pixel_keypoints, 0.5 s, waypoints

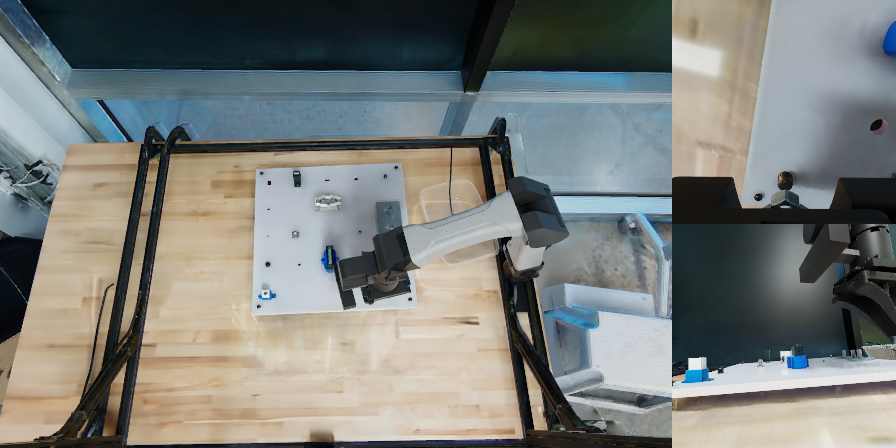R 142 136 1020, 1 39 92, -24 -89 38, 20. Camera 1069, -1 -39 -92

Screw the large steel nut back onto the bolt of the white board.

R569572512564601515562589507
